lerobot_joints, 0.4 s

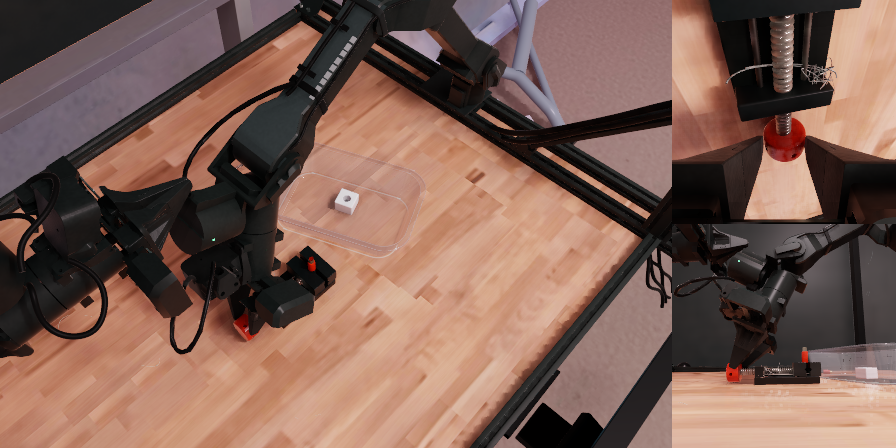R joints 1 130 100 -34 -12 9, 533 48 30, 42 22 -88, 3 97 26, 32. Camera 684 355 735, -40 -39 -83, -70 72 0
{"j1.pos": 1.1, "j2.pos": 130.4, "j3.pos": 100.1, "j4.pos": -34.1, "j5.pos": -12.4, "j6.pos": 9.1, "grip.pos": 40}

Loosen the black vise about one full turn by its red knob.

{"j1.pos": -6.1, "j2.pos": 132.9, "j3.pos": 97.3, "j4.pos": -28.0, "j5.pos": -35.6, "j6.pos": 12.4, "grip.pos": 26}
